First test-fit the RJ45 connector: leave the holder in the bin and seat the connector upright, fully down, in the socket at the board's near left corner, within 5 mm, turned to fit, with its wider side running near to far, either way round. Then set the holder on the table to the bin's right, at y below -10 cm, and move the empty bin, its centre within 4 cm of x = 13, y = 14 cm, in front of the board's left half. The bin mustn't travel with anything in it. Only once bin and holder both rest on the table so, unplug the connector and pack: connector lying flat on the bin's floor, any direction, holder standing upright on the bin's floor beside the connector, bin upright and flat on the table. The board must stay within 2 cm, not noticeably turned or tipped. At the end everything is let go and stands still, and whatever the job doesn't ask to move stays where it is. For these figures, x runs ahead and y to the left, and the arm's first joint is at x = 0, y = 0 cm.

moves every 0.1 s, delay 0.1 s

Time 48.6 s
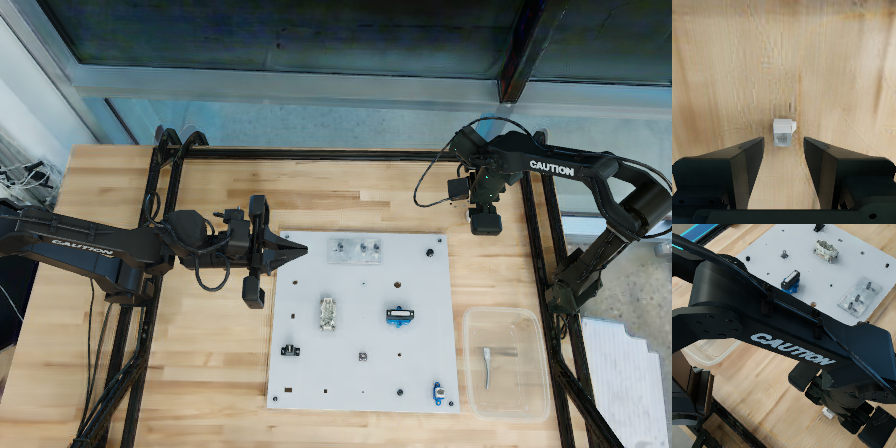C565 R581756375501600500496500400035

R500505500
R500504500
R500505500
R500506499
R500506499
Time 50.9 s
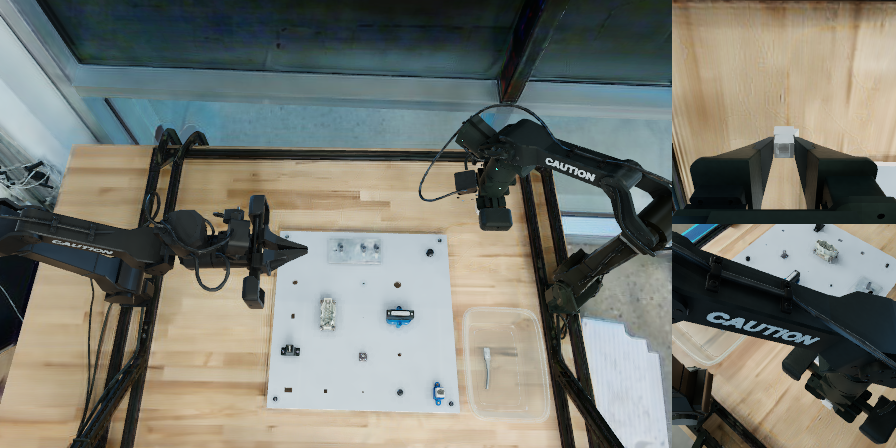C565 R582743370501600500497500400018

R503492468
R504497465
R504499464500501500490
R504499465
R504499464
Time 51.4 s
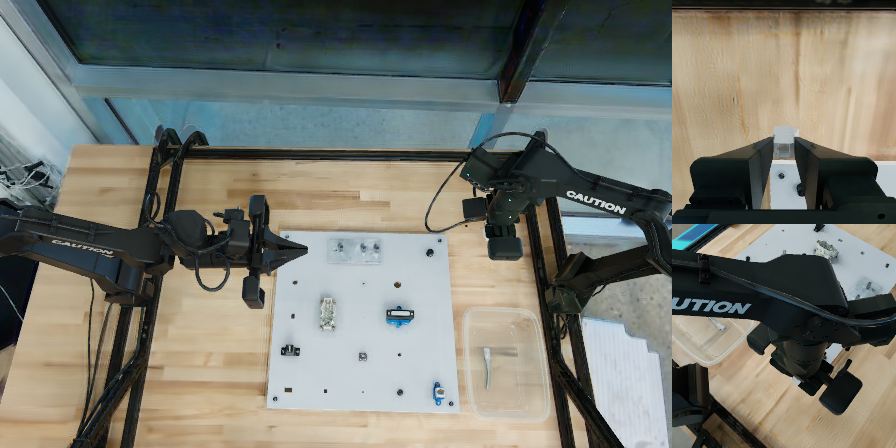C565 R583740353501600500497500400018

R504500464
R504500464
R504500464
R504499464
R504499464500501501490
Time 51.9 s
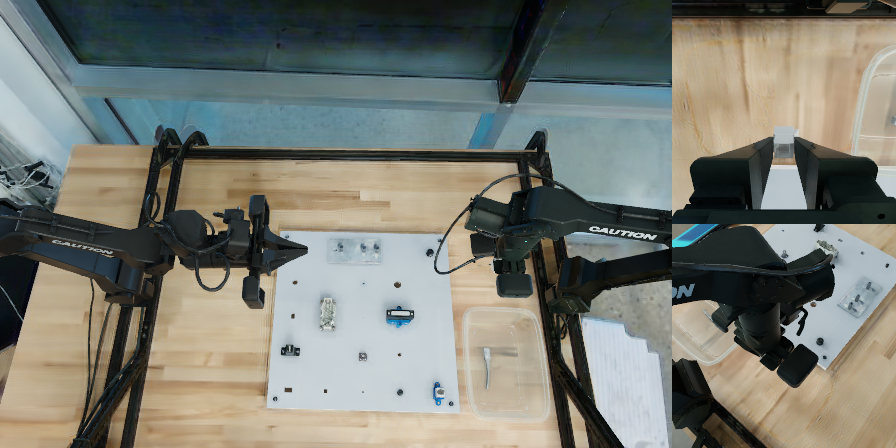C565 R585740335501600500496500400018

R504499464
R504500465
R504500464500501500490
R503500464
R503499464
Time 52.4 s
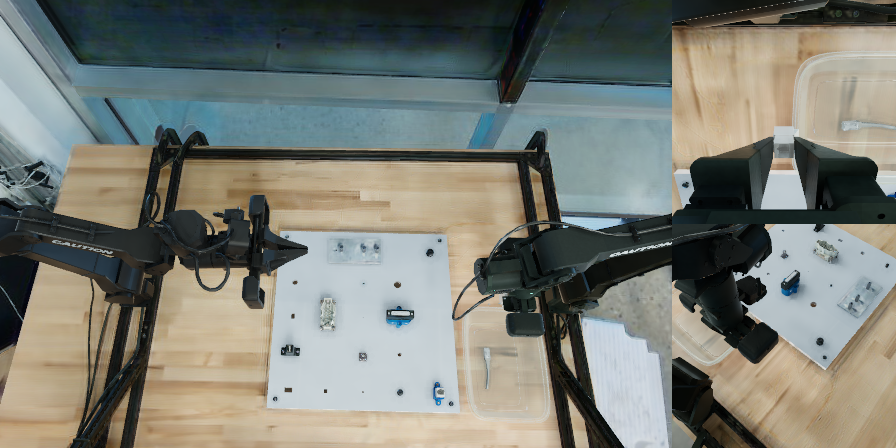C565 R587740317501600501496501400018

R503499464
R504499463499501500490
R504500463
R503507465
R502514467
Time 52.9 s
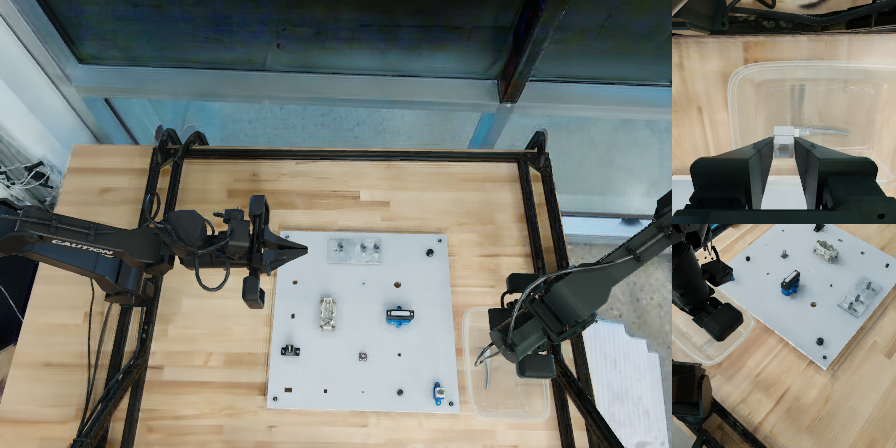C565 R588741299501600501495501400018

R501513476
R500518487
R499523495
R500524497
R500515498
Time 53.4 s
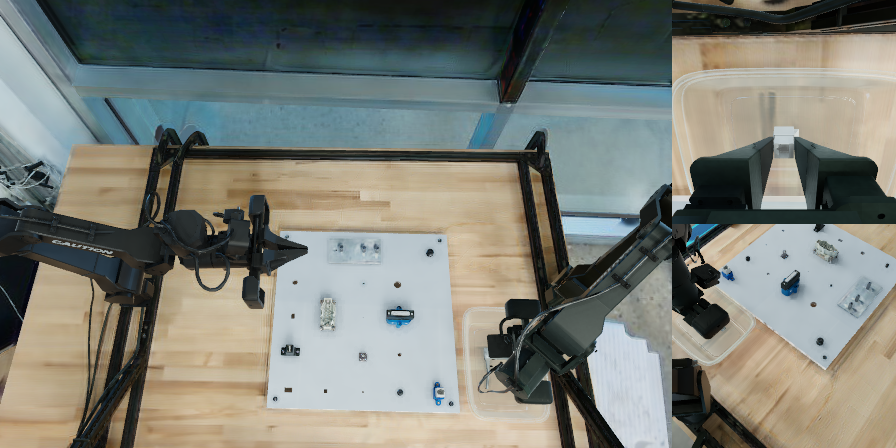C565 R589750291501600501495501400018

R500512499
R499511499
R499510499
R499508499
R499507499
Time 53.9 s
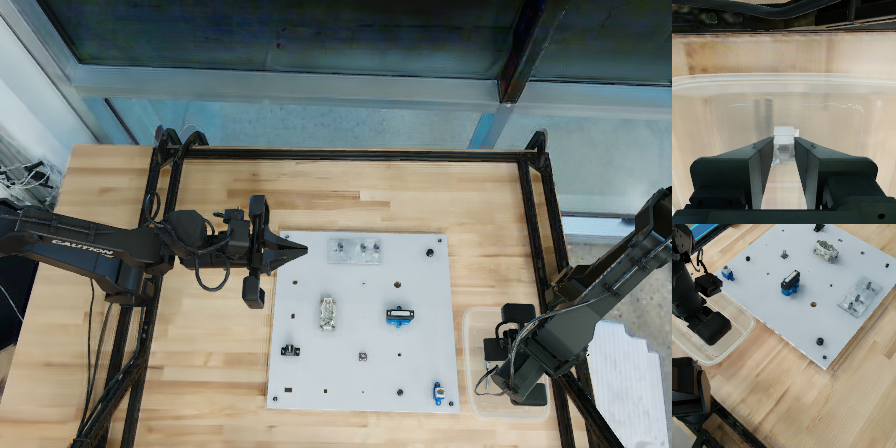C565 R589756290501600501495501400018

R499504500
R499503499
R499504499
R499505499
R500505499
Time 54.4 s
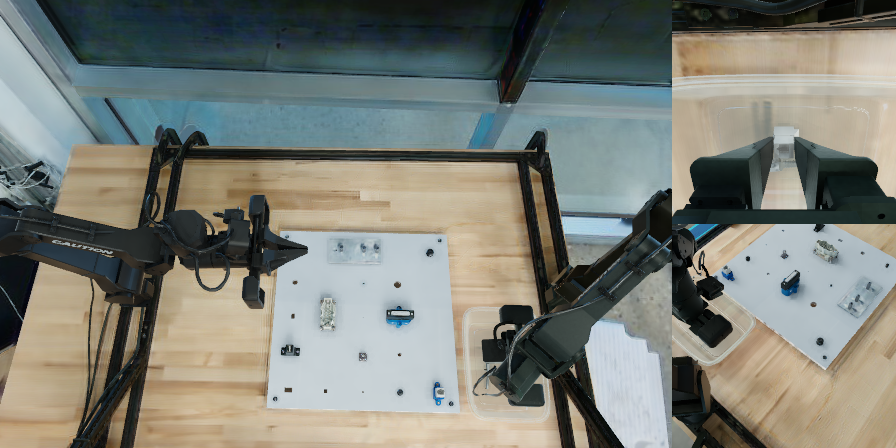C565 R589759290501600501495501400018

R499502499
hold
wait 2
R500500500500501500516
R500501500500501500516
R500501500500500500513
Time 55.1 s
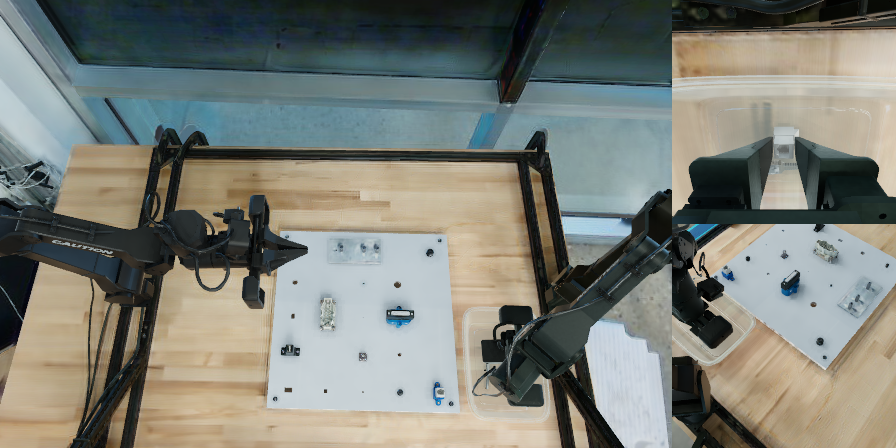C565 R589760290501600501494501400025

hold
hold
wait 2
R500488500
R500477500
R500464500
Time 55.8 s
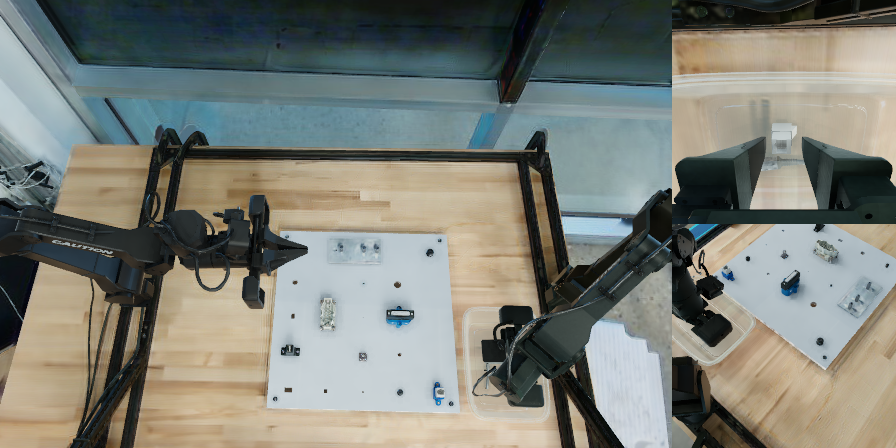C565 R589757290500600501494501400032

R499458500
R490457494500500500518
R482459488500499500518
R478471485500499500511
R481484488
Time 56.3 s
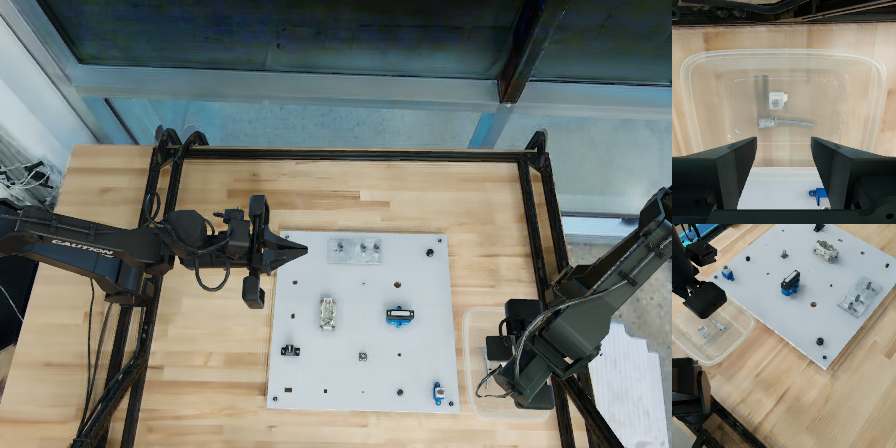C565 R584738287501600501495501400049

R484491490
R488492492
R490493493
R494496496
R494497497
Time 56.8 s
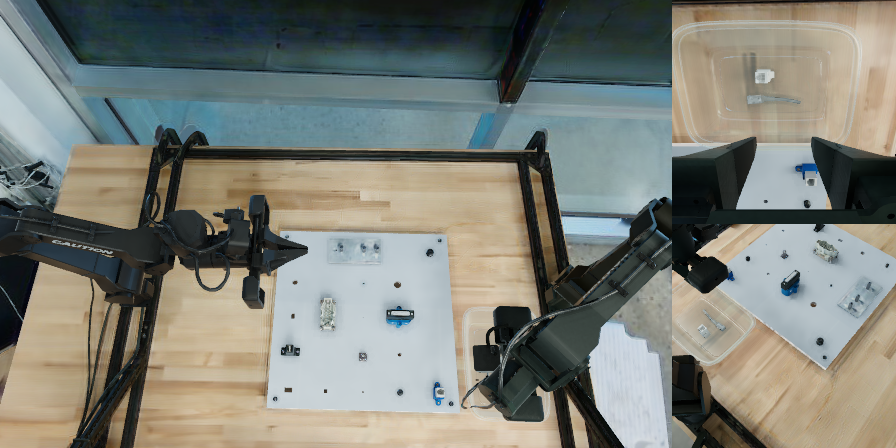C565 R577733283501600501495501400050

R495497496
R495497496
R495497497
R495497497500501501500
R496497497
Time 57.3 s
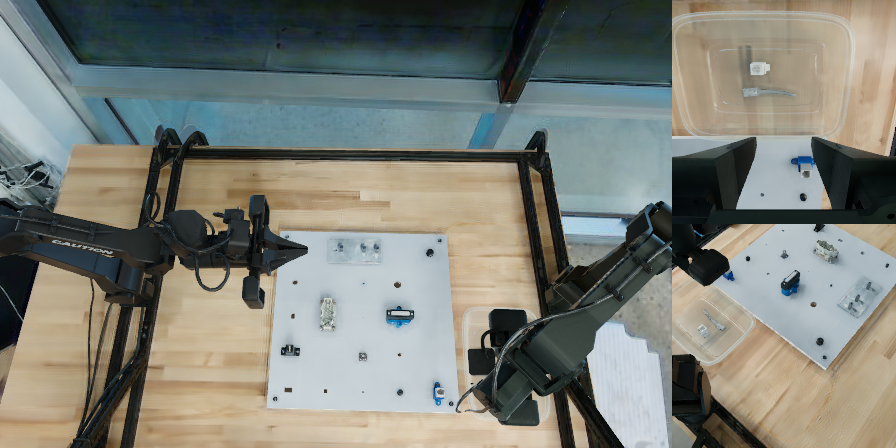C565 R574732281501600501495501400050

R497498498
R498499499
hold
hold
hold
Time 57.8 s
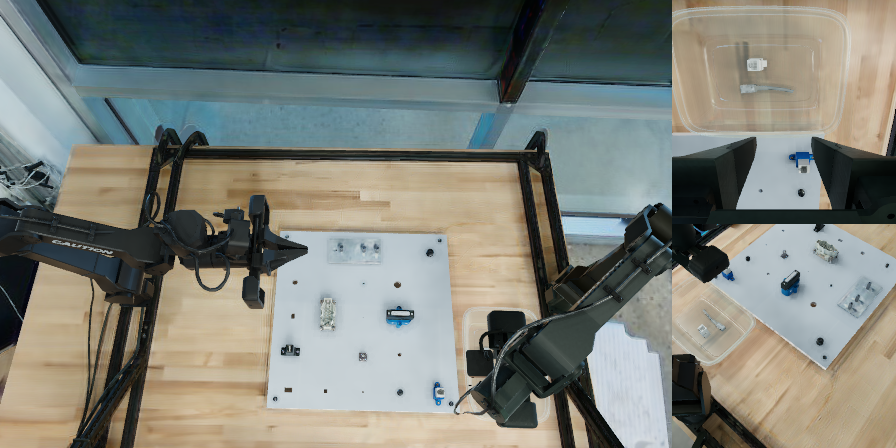C565 R573731281500600501494501400050

hold
hold
hold
hold
hold
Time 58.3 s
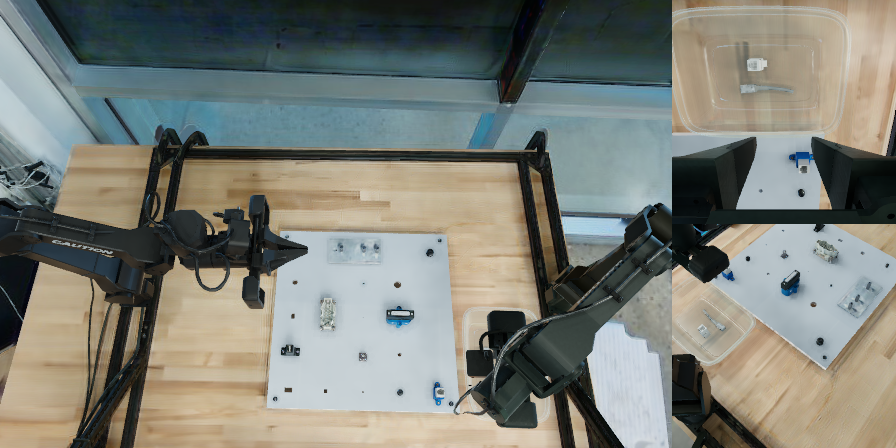C565 R573731281500600501494501400050

hold
hold
hold
hold
hold
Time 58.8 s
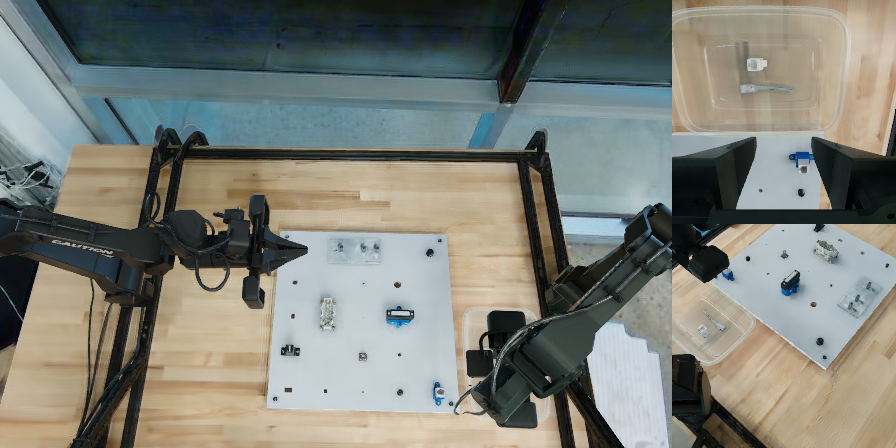C565 R573731281500600501494501400050

done
